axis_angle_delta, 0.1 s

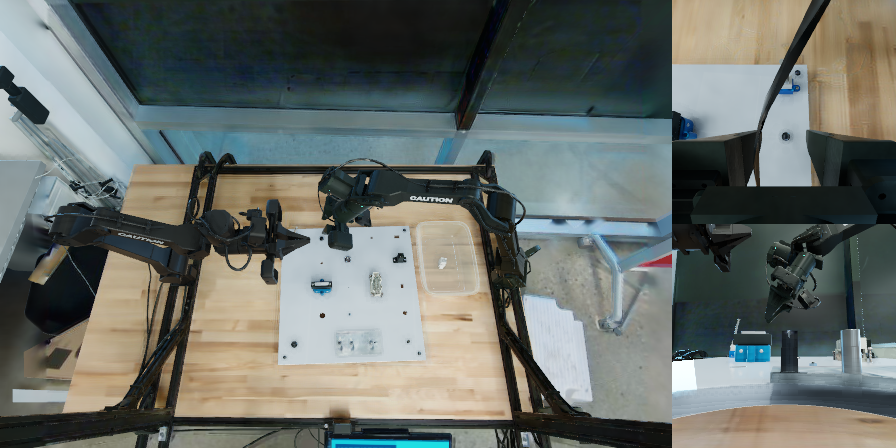R 509 -107 135, 54 2 -84, 4 -100 1, 39. Camera 464 313 1027, 1 -43 -90, -100 -2 -1

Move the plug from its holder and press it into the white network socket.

position: 0.1 0.1 0.2; rotation: -0.19 -0.95 0.25 0.2; gripper: 4.0
